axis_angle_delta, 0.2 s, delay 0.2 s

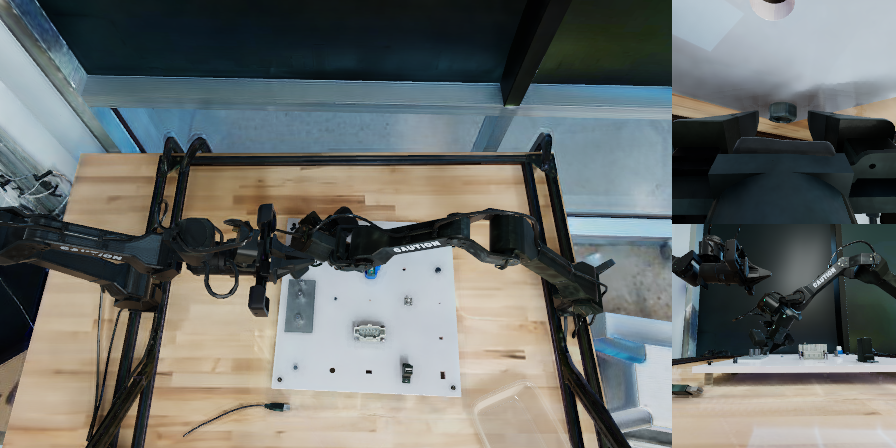R 564 -157 42, 47 -56 -68, 75 66 -2, 45. Camera 482 281 1044, 1 -42 -91, -100 0 -2

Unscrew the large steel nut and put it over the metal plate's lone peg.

position: 0.0 0.0 -0.7; gripper: 4.4
